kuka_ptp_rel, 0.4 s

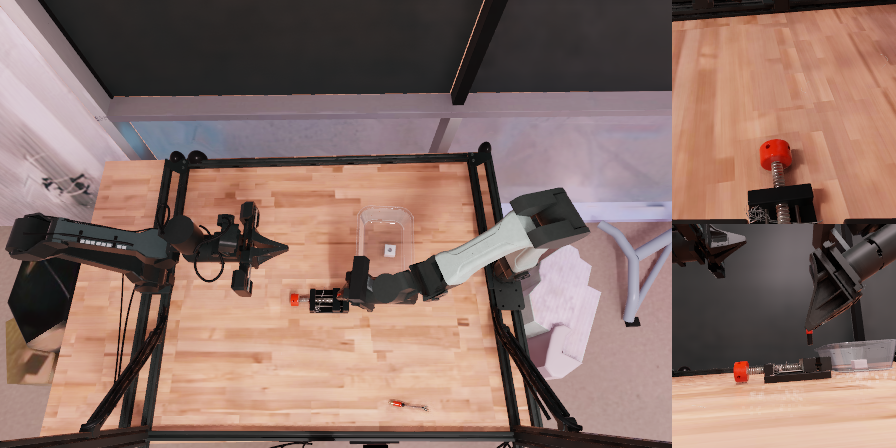R joints 17 96 45 19 23 13, 424 74 86, 87 -13 -48, -15 -99 0, 8. Camera 441 312 1067, 0 -40 -92, -100 1 0

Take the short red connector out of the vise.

PTP_REL {A1 0.06, A2 -0.14, A3 -0.19, A4 0.18, A5 0.06, A6 0.04}
GRIP(0.0)
